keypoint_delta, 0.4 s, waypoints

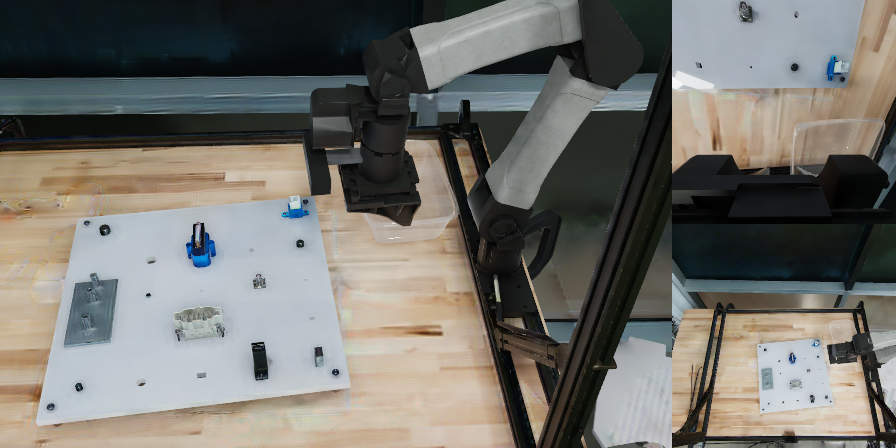R 95 649 781, -5 98 17, -14 -18 97, 40. Camera 762, 0 66 76, 100 0 0

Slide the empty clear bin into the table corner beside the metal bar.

R524518526506500519502496508
